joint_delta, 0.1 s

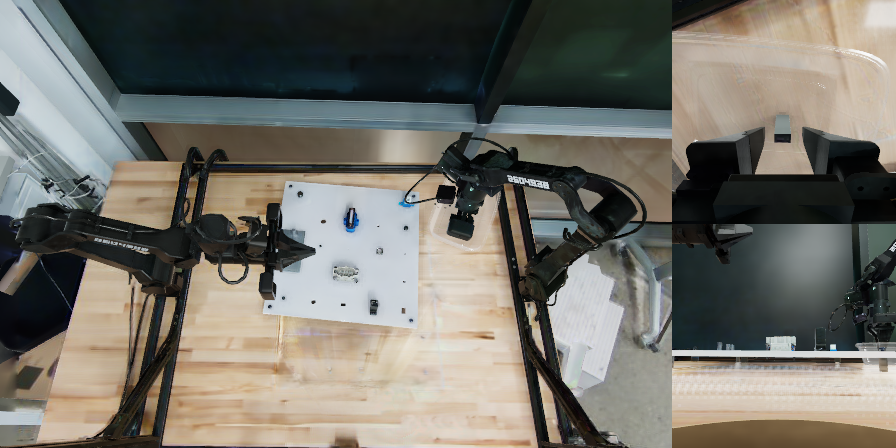R joints -49 92 52 -50 0 -30, 165 -190 50, -1 1 -100, 32 95 1, 38. Camera 483 297 1044, 1 -42 -91, -100 -2 0

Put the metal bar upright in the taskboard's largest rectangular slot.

R500500500500500500496
